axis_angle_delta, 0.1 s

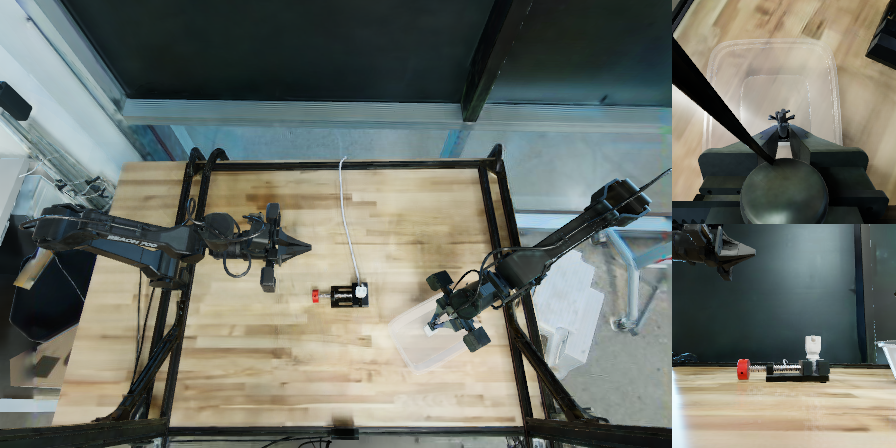R 238 134 91, 48 25 -84, 45 -89 -1, 10. Camera 466 307 1031, 1 -42 -91, -100 0 -1

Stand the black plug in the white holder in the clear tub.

position: -0.1 0.1 -0.1; rotation: 0.09 0.02 1.00 0.2; gripper: 0.0
